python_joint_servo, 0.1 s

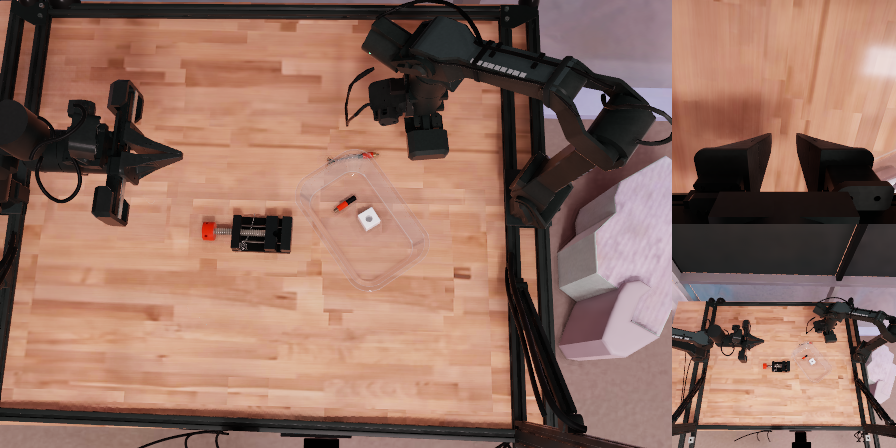R joints -35 86 55 -60 0 -41, 195 -139 65, -1 1 -100, -10 99 1, 24. Camera 319 288 1104, 1 -23 -97, -100 -3 0
arm.servo_j([-0.615, 1.508, 0.962, -1.039, -0.002, -0.717])
arm.gripper.move(0.024)

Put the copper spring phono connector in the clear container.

arm.servo_j([-0.615, 1.497, 0.944, -1.010, -0.028, -0.730])
